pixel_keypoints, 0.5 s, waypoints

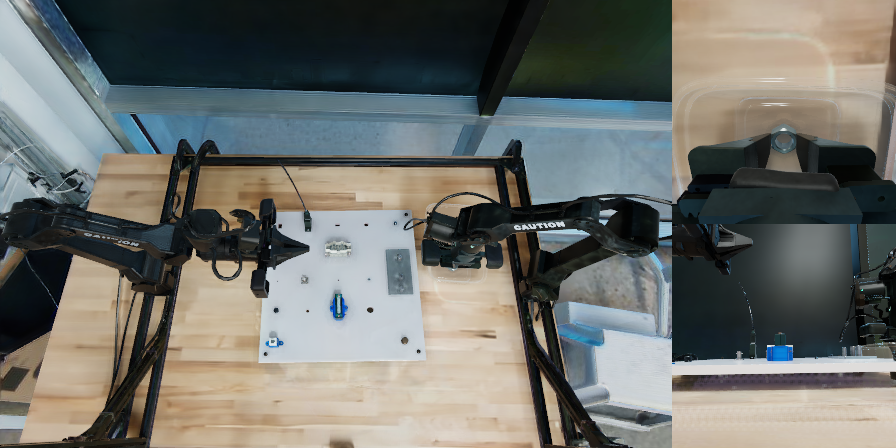R 296 103 1071, 0 43 90, -100 -5 2, 23. Camera 1033, -1 -43 -90

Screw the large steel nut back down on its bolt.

R635523456625552461617552460
